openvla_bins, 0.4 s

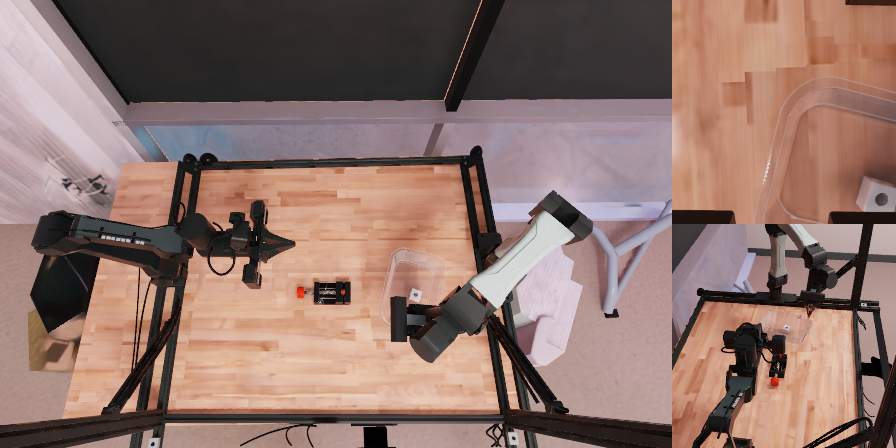R 219 245 935, -31 29 91, 4 -95 32, 8. Camera 1067, 0 -39 -92

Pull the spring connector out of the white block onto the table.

126 157 130 131 87 160 0
